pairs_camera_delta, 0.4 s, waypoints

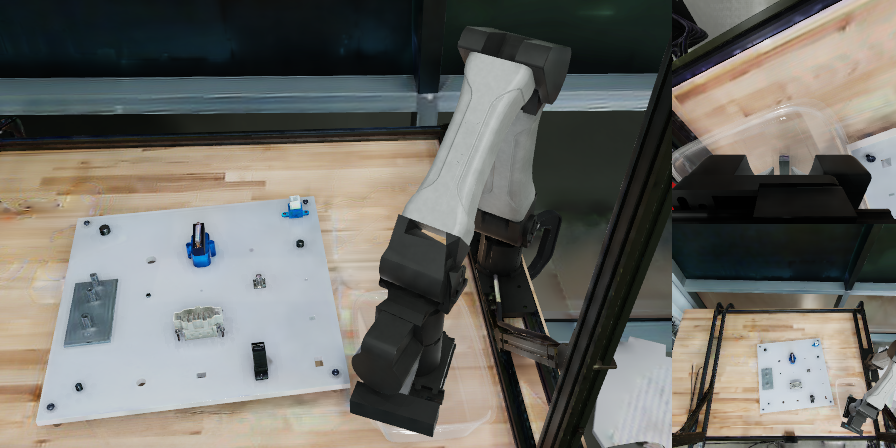R 109 188 901, 4 73 68, -94 -21 27, 26. Camera 762, 0 -76 -66

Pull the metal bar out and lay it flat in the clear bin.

position x=-5 y=-55 z=-56 rotation rx=-1.4 ry=-0.8 rz=+1.0 grip=+1
